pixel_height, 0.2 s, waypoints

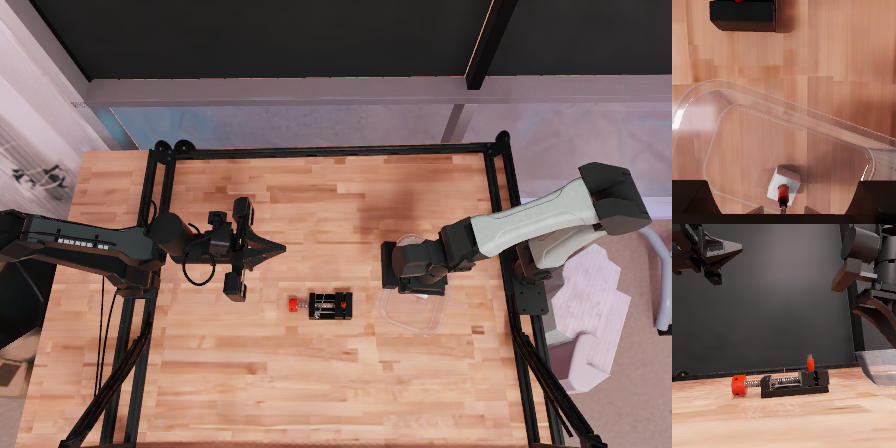R 202 1013 282, -24 97 0, 0 0 100, 35. Camera 1080, 0 92 39, 100 0 0

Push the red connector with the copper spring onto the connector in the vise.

R426285057501500500494
